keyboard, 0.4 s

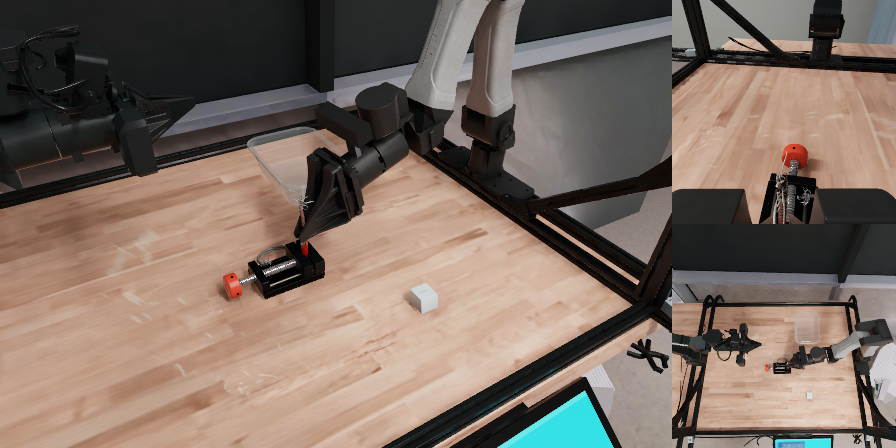R -41 468 619, -76 28 -59, -62 0 79, 9. Camera 541, 1 59 81, 100 -1 0

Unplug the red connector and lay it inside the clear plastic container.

> d6 r52 w6 i1 e1 l1 x9
